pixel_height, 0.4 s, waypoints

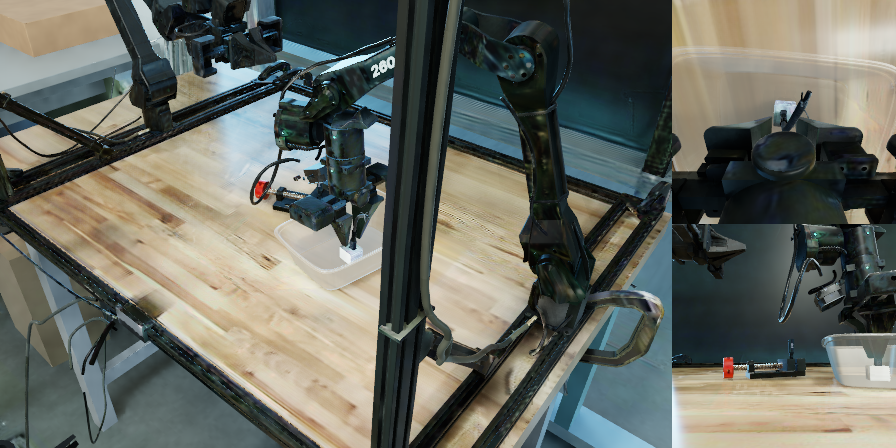R 25 554 745, 7 99 -7, -73 0 -68, 26. Camera 601, 0 58 81, 100 0 0

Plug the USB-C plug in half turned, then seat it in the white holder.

R352239041500500500474
